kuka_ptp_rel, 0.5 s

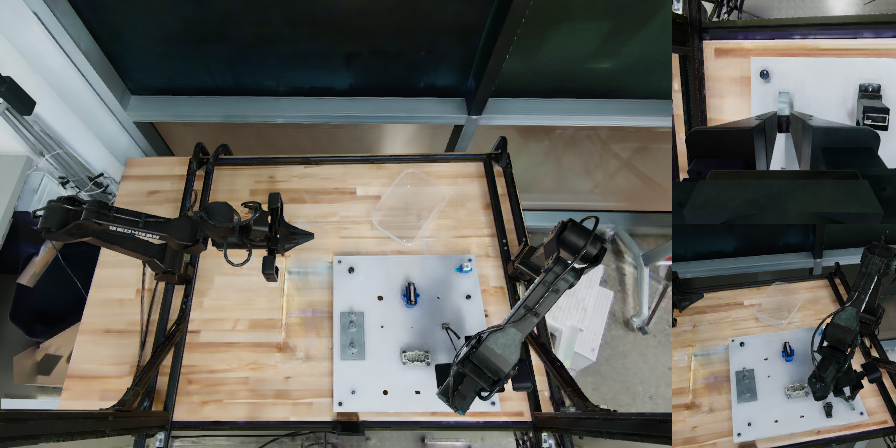R joints 50 105 74 -60 -21 140, 163 290 74, -28 22 -93, 96 3 -28, 10. Camera 469 335 1022, 2 -43 -90, -100 0 -2

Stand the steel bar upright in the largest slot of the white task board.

PTP_REL {A1 8.59, A2 -0.25, A3 1.29, A4 -0.22, A5 12.95, A6 8.55}
GRIP(0.0)
